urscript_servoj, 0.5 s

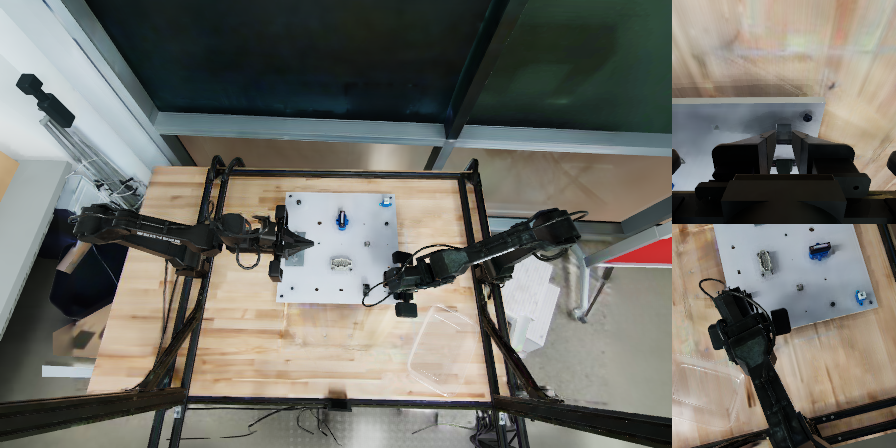R joints 14 86 44 -26 5 13, 309 61 46, 39 1 -92, 0 100 1, 16. Camera 477 290 1023, 0 -41 -91, -100 -2 1
servoj([0.2417, 1.4943, 0.7704, -0.4501, 0.0846, 0.2249])
rq_move(204)

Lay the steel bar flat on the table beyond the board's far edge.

servoj([0.2408, 1.4975, 0.7706, -0.4544, 0.0820, 0.2250])
rq_move(169)
